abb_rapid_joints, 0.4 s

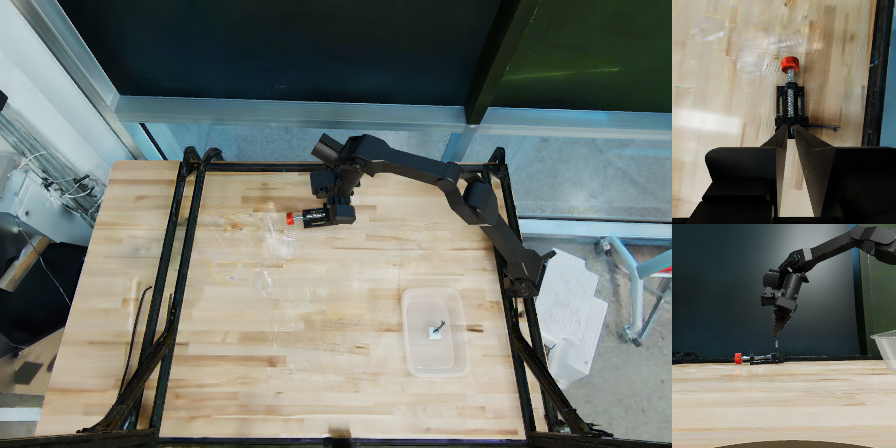R joints -26 136 125 -62 -11 -31, 493 -200 99, 34 4 -94, 12 -99 0, 9. Camera 476 306 1034, 0 -43 -90, -100 -1 0
MoveAbsJ [-25.6,136.2,125.4,-62.1,-11.0,-31.0], vmax, fine, tool0;
g_MoveTo 8.5;

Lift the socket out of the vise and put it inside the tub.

MoveAbsJ [-26.3,136.1,120.6,-57.9,-11.6,-33.3], vmax, fine, tool0;
g_MoveTo 18.4;
